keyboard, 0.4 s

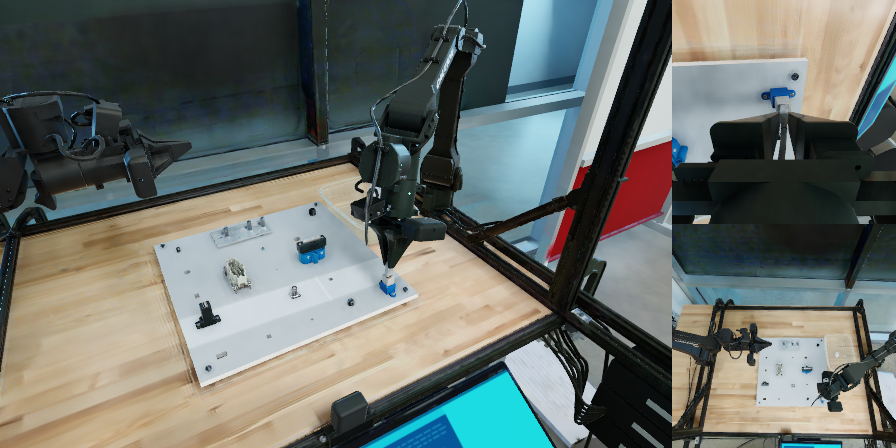R 93 448 591, -9 94 -33, 51 -24 -83, 8. Camera 536, 0 53 85, 100 0 0

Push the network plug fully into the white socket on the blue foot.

> a2 s9 i13 e1 l3 x8
